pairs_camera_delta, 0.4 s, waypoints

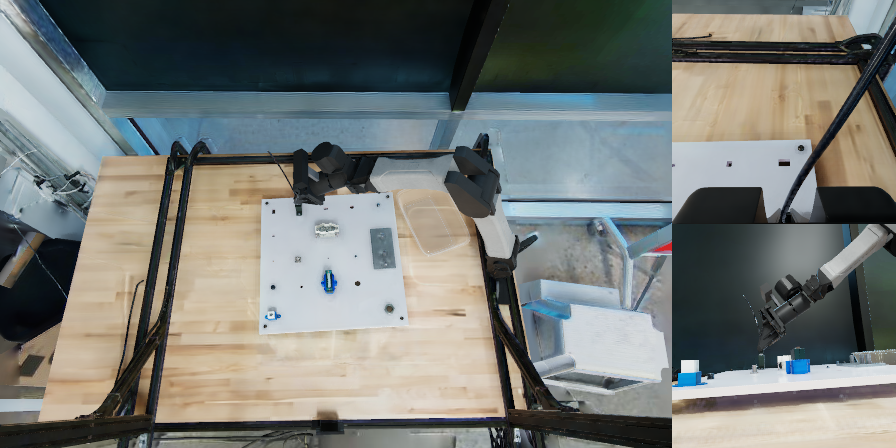R -104 -64 1101, -84 24 49, -4 -92 39, 6. Camera 1076, -1 -39 -92

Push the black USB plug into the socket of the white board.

position x=-2 y=-2 z=-4 grip=+13
